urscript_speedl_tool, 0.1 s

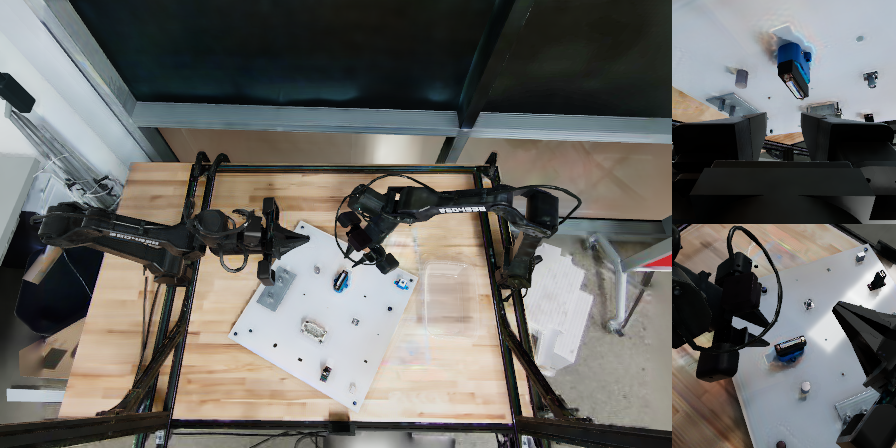R 37 907 317, -54 74 -40, 61 1 -79, 27. Camera 1037, 0 91 42, 100 0 0

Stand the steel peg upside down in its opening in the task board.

halt
